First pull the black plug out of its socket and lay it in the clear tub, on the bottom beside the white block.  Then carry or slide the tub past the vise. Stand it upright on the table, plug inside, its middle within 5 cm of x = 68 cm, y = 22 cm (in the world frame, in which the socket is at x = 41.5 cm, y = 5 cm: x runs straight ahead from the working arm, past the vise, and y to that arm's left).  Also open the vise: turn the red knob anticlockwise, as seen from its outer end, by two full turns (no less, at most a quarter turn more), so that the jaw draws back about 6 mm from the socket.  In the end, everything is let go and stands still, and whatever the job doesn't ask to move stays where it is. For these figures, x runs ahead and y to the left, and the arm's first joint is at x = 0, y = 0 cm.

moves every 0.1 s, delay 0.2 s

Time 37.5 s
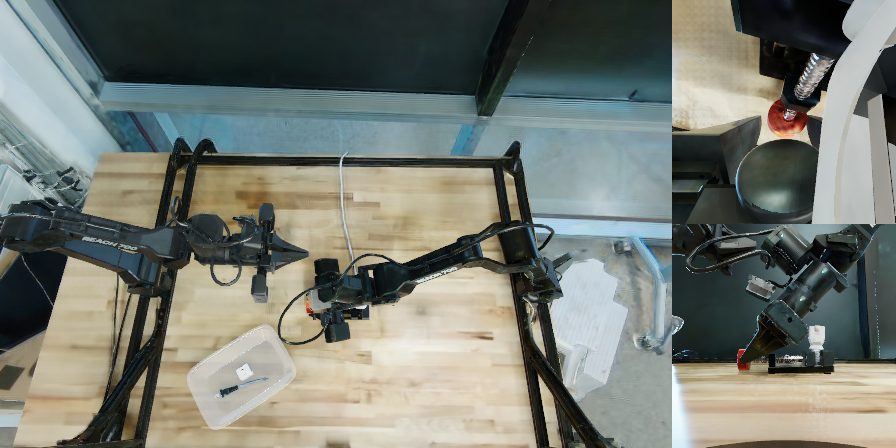C565 R480751309432573501529529409039

R501501500463536500490
R500500500464536500491
R500500500465535500500
R499500500465536500500
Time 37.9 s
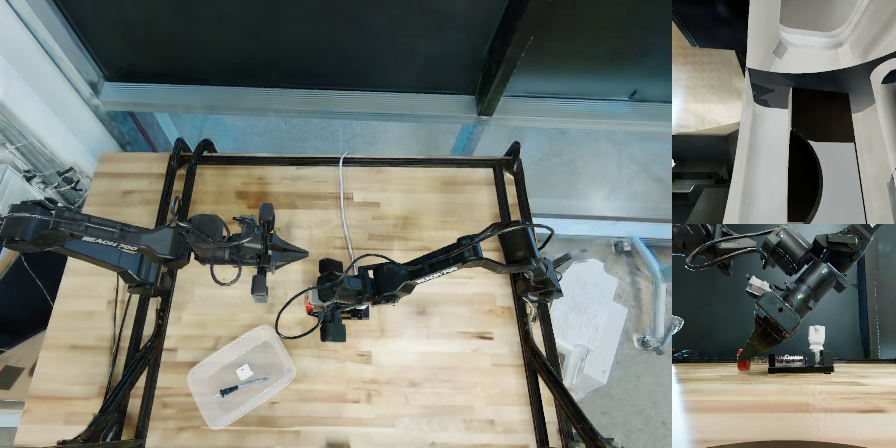C565 R481751309432574501492495400036

R499500500493507500508
R499500500521479500507
R500500499536464500506
R500501497536464500500
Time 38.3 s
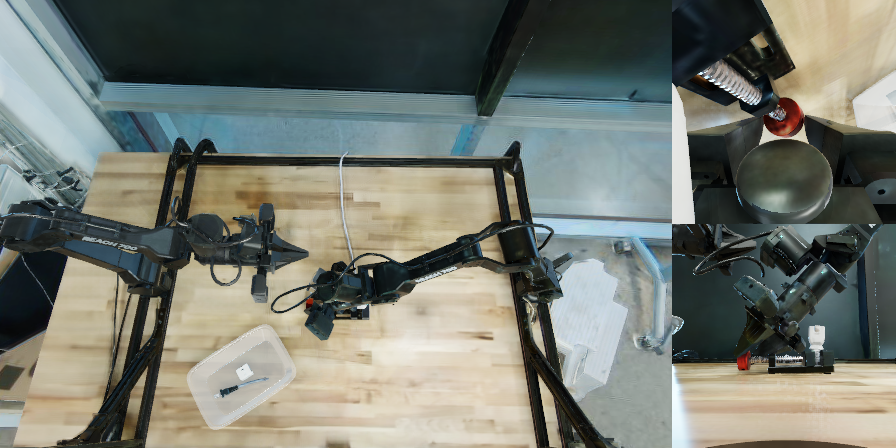C565 R480751310432573502478483404043

R500501497535465499493
R500501498535464499493
R500500498520478499495
R500500501506493500500
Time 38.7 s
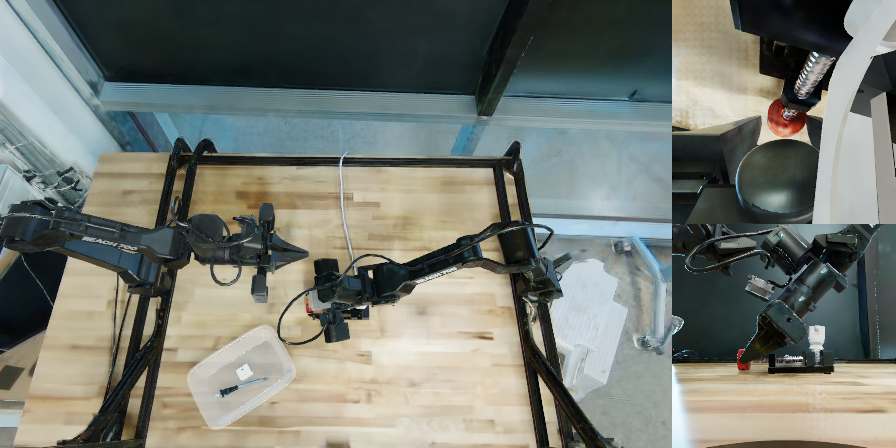C565 R480751309432573502529529409039

R501501501
hold
hold
hold
